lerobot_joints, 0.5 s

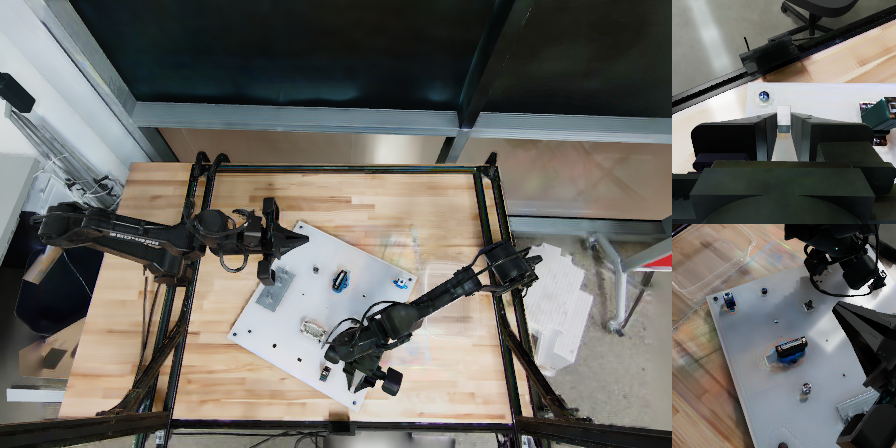R joints 25 123 77 -8 -26 150, 430 285 48, 30 63 -72, 90 -44 -1, 10. Camera 469 303 1037, 1 -42 -91, -100 -1 0
{"j1.pos": 25.0, "j2.pos": 122.6, "j3.pos": 77.0, "j4.pos": -7.6, "j5.pos": -25.9, "j6.pos": 149.8, "grip.pos": 12}

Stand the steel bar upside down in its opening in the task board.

{"j1.pos": 25.0, "j2.pos": 122.8, "j3.pos": 76.7, "j4.pos": -7.1, "j5.pos": -25.9, "j6.pos": 149.8, "grip.pos": 0}
